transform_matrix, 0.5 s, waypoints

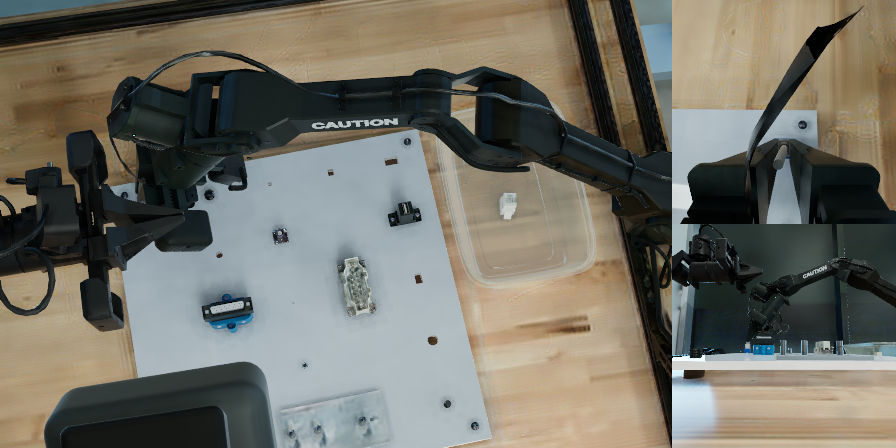R 596 -99 82, 56 4 -83, 7 -100 0, 8. Camera 432 325 1271, -4 -29 -96, -99 14 0
matrix: 0.823 0.068 0.563 0.596 0.054 -0.998 0.042 -0.099 0.565 -0.004 -0.825 0.082; gripper: 0.008

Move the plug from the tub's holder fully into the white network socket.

matrix: 0.825 0.062 0.561 0.595 0.053 -0.998 0.033 -0.099 0.562 0.003 -0.827 0.075; gripper: 0.000
